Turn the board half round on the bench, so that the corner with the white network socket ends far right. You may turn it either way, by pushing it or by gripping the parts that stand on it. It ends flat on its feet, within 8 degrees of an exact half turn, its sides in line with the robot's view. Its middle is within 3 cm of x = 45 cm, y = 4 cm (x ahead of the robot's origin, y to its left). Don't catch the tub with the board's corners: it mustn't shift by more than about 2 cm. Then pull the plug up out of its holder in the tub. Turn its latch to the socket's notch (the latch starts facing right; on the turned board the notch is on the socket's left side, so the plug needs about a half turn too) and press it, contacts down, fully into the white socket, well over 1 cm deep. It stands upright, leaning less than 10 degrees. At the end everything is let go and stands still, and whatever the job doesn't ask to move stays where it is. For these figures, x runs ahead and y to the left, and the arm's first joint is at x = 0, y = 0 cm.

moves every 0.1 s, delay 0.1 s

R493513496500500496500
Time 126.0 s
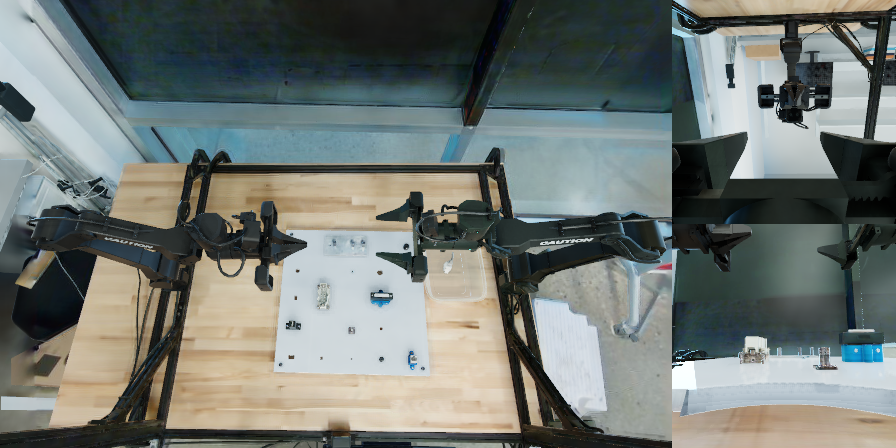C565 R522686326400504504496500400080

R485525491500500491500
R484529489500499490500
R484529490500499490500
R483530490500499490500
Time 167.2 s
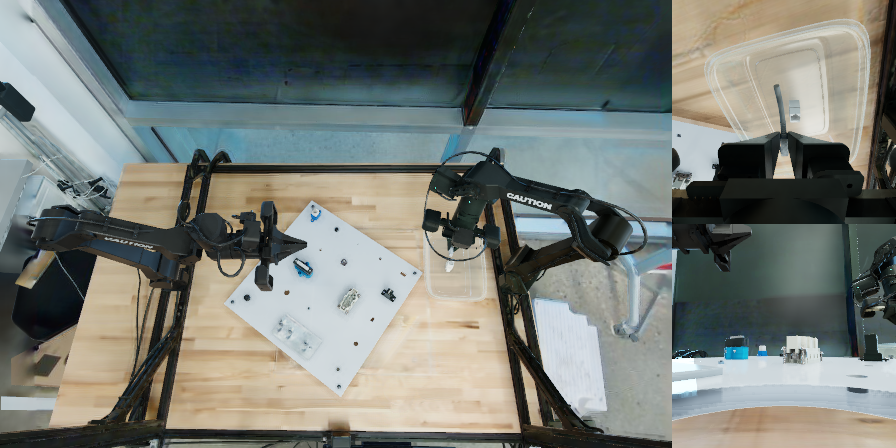C565 R576737339490592463596499472008

R473494499501504501493
R468497498500505500493
R469497497500504500493
R467498498500505501493
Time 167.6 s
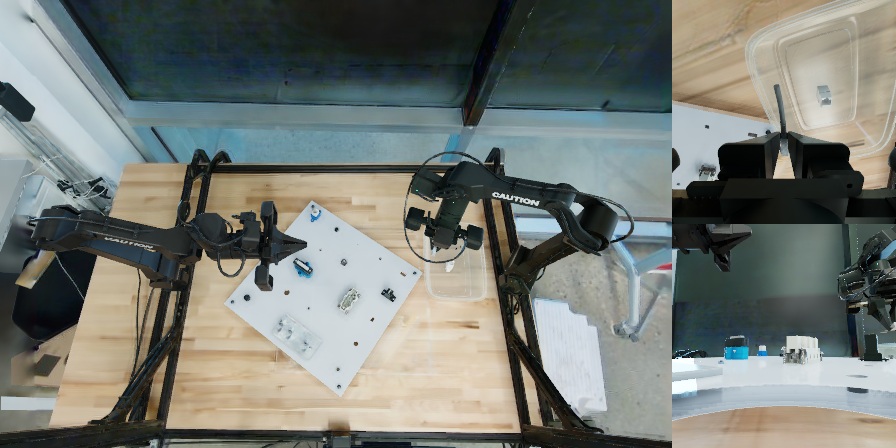C565 R564735338488593464594500467008

R465499497501504501493
R467500498501504500493
R468504498500505500493
R466507498500505500493
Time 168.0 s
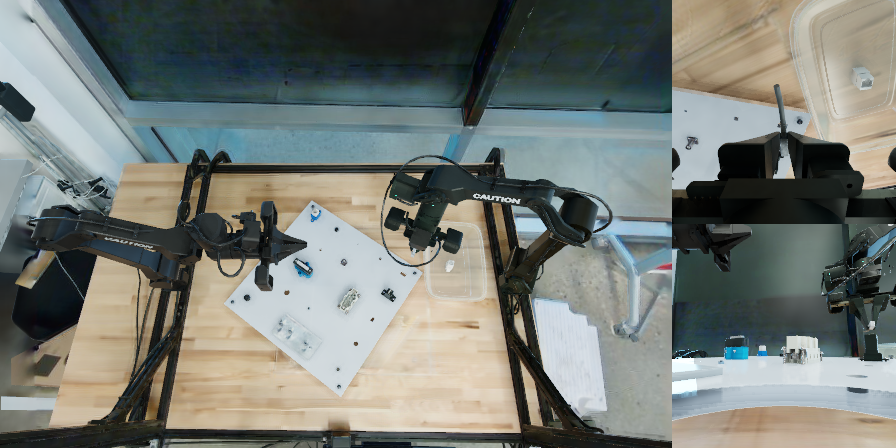C565 R551735337486593466592500462008

R469507498501504500493
R468508498500504501493
R468510498500504501493
R470509498501504500493
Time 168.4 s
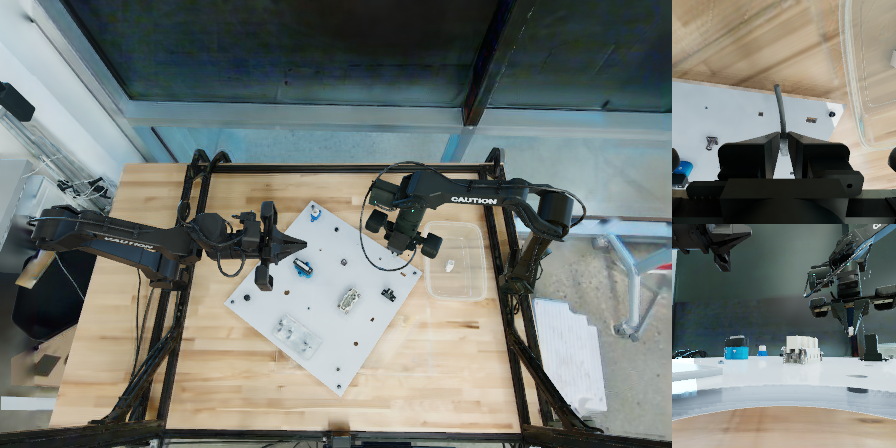C565 R539738337484593467590500456008

R476509498500503500493
R482510499
R486510500
R489507500500501500493
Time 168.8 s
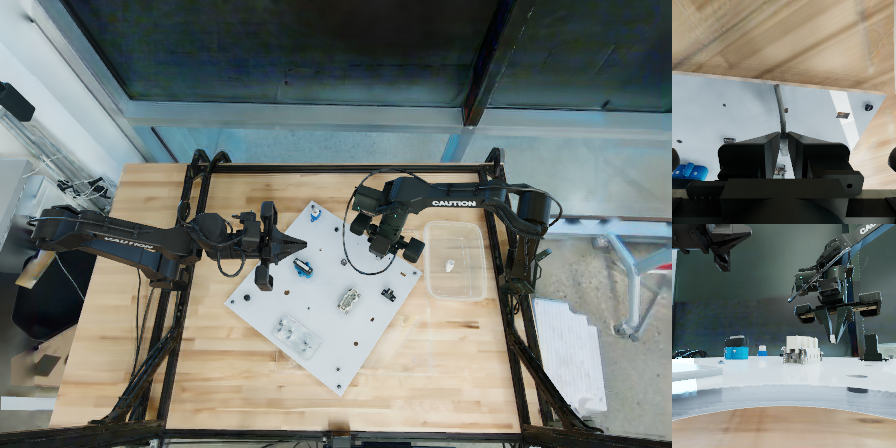C565 R530742336483593468588500453008

R492506499
R493505499
R494505500
R495504501
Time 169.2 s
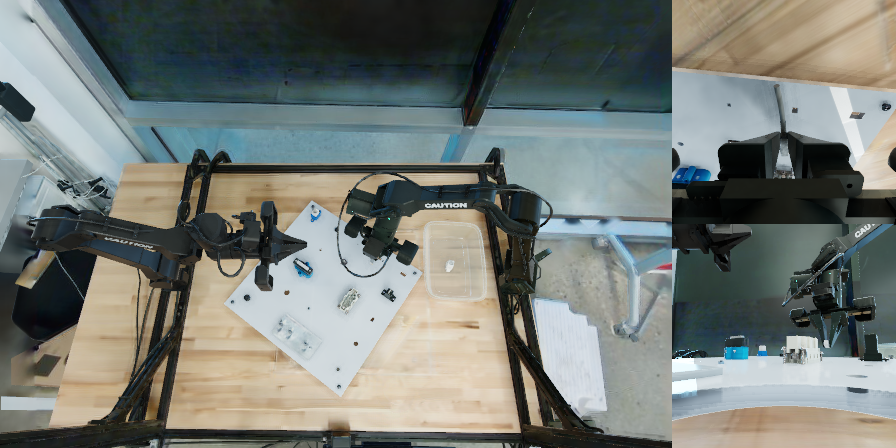C565 R527745336483593468588500453008

R496505500
R496505499
R496505499
R497502500
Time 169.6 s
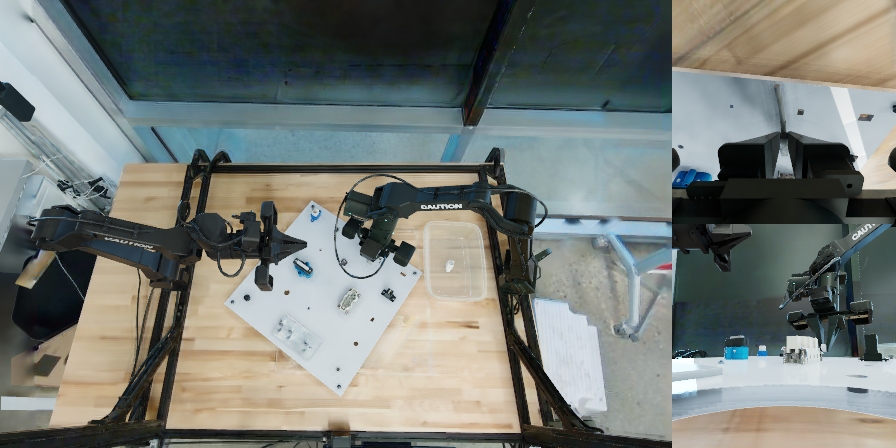C565 R525747336483593468588500453008

hold
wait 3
R500503501
R500506501
R500506501
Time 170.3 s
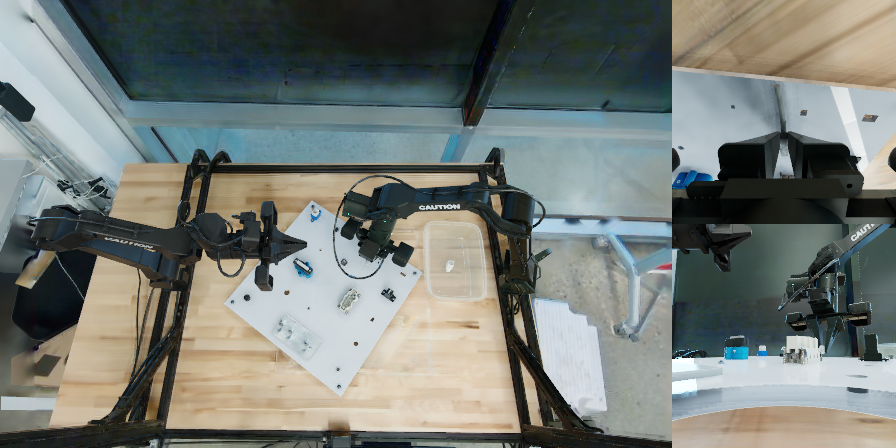C565 R525748336483593468588500453008

R500505500
R501504500
R501503500
hold
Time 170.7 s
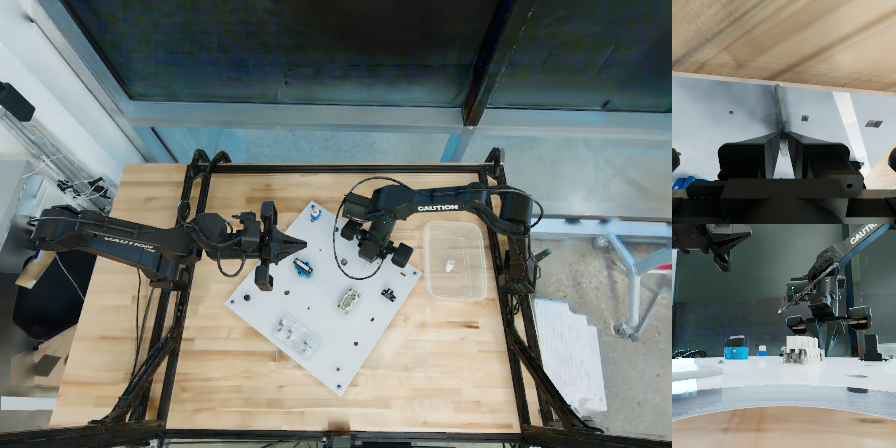C565 R525750336483593468588500452008

hold
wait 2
R500500500500500500514
R500500500501500500509
R500500500500500500507
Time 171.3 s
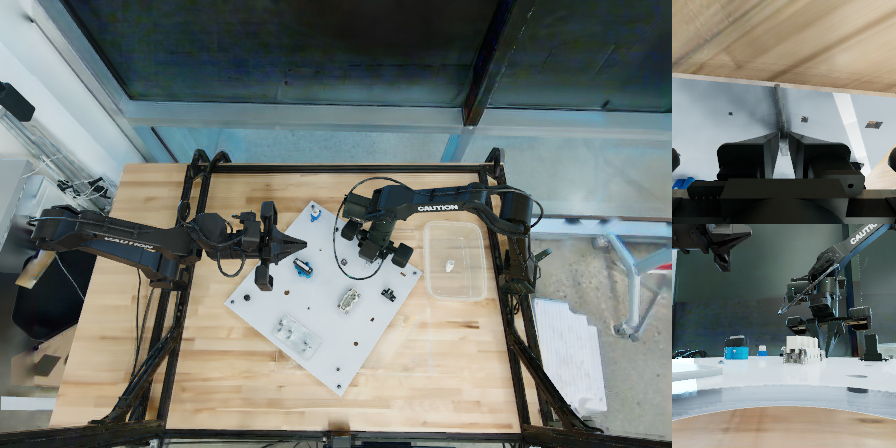C565 R525750336483593468588500452013

hold
hold
hold
R500499500496500502500
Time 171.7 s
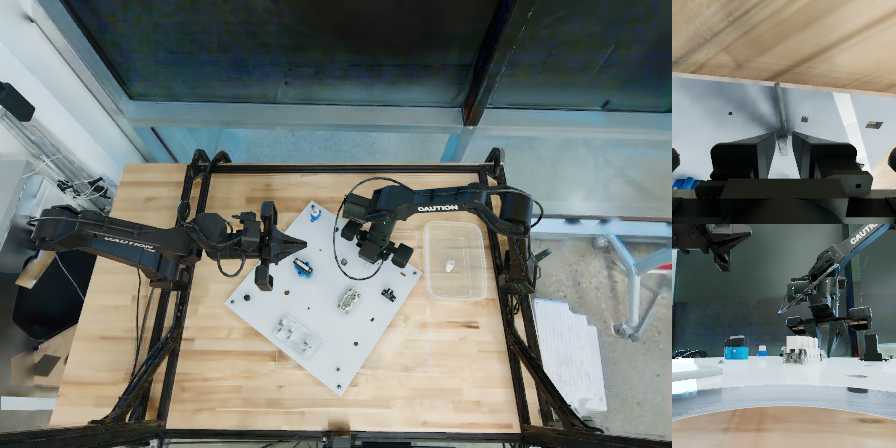C565 R525750336483593468588500453017

R500498501492500505500
R500499501487500507500
R500498500485500509500
R500499499483499510500
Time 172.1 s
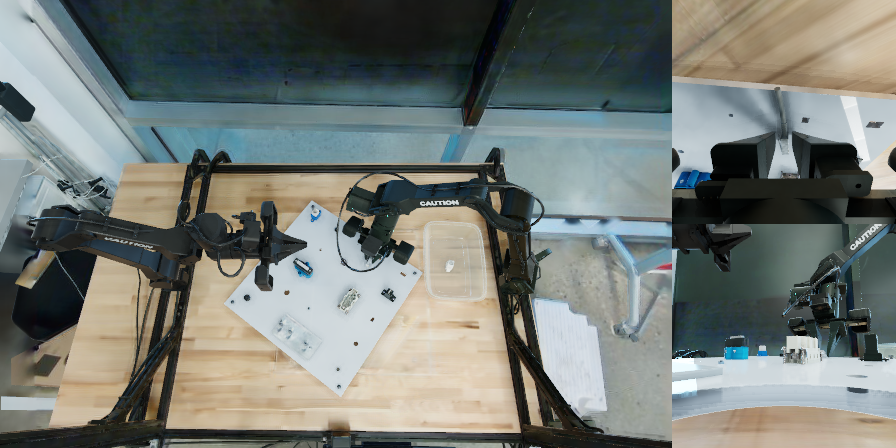C565 R525749336476587457588500452017

R501500500483499509500
R501500500483499509500
R501499500483500510500
R500500500483500510500
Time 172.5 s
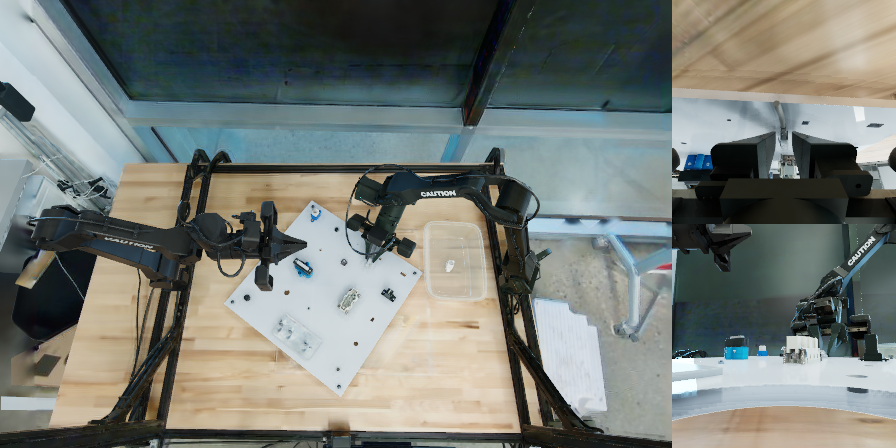C565 R525749336466571438588500452017

R500500500483500509500
R500501500485499508500
R500501499487499508500
R500500500493500505500
